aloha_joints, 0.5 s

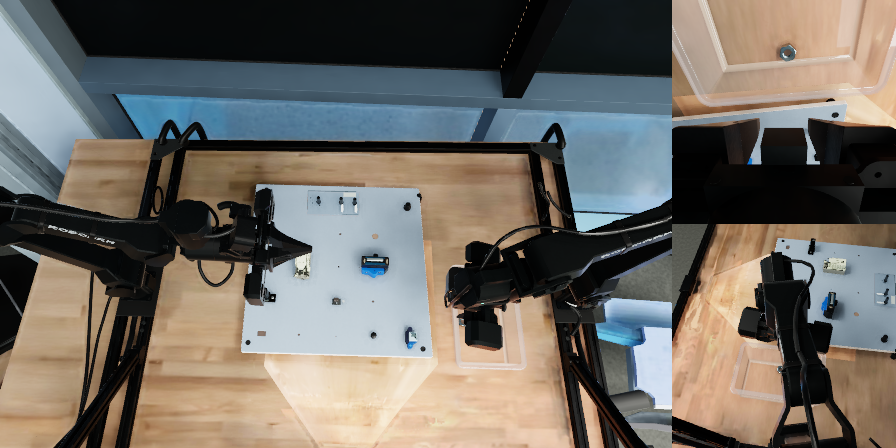R joints 16 71 49 -51 6 20, 248 51 114, 32 -2 -95, 9 100 1, 44. Camera 472 302 1004, 2 -42 -91, -100 -3 -1
[0.271, 1.231, 0.863, -0.898, 0.104, 0.349, 0.55]

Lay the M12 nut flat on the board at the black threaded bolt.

[0.292, 1.291, 0.870, -0.963, 0.073, 0.380, 0.53]
